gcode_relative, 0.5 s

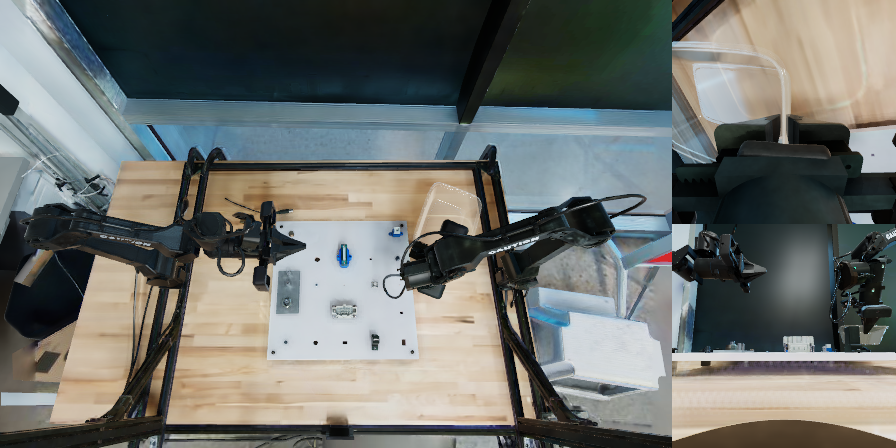R 202 -43 100, -12 -44 -89, 37 81 -45, 5. Camera 464 279 1022, 0 -41 -91, -100 1 -1

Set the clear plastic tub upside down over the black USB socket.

G91 G1 X47.0 Y22.8 Z48.9 A5.0 B-17.8 C-5.2 S0.0
